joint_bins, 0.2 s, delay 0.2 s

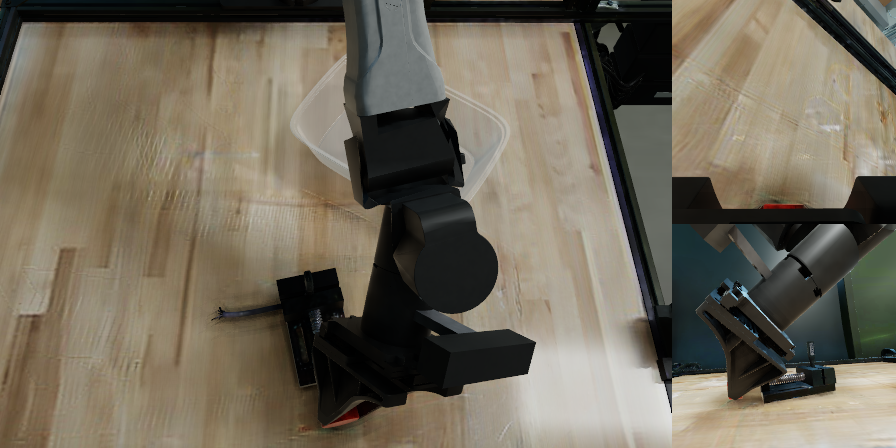R joints 14 125 76 9 22 -26, 529 51 26, 78 -19 -60, 23 -80 55, 31. Camera 628 43 584, -45 0 -89, 0 100 0

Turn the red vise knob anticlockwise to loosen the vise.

118 129 134 117 101 142 63
